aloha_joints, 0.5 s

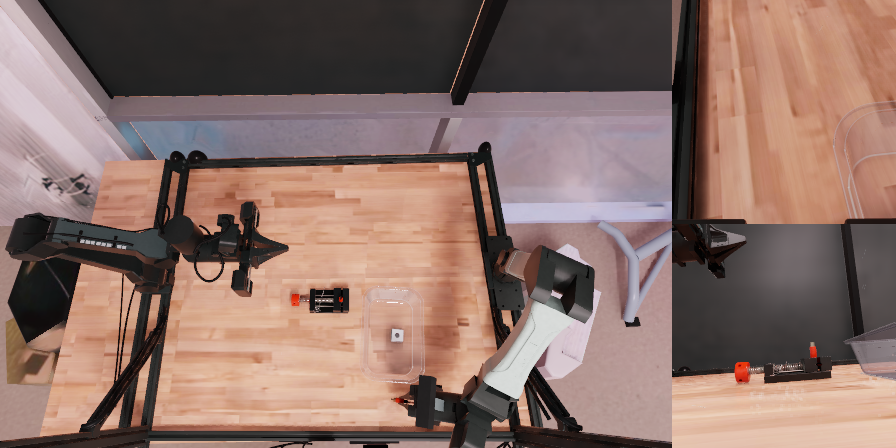R joints 62 113 69 -22 51 60, 288 307 49, 81 -14 -57, -18 -98 -1, 9. Camera 441 312 1067, 0 -40 -92, -100 1 0
[1.078, 1.966, 1.200, -0.380, 0.896, 1.054, 0.12]

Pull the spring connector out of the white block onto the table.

[1.081, 2.044, 1.170, -0.264, 0.908, 1.041, 0.00]
